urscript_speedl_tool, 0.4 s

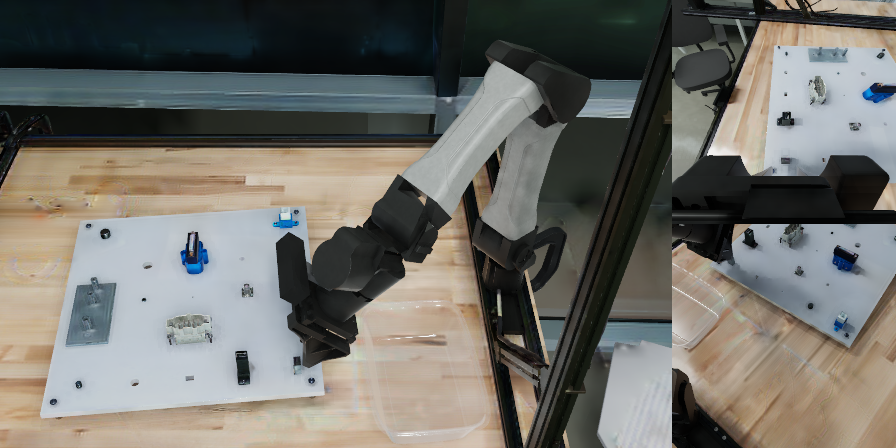R -32 851 646, -69 72 -7, -11 -1 99, 37. Camera 926, 0 69 73, 100 0 0

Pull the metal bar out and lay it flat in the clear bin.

speedl(in_tool([-0.008, 0.001, 0.039, 0.00, 0.00, 0.00]), a=5)
rq_move(128)
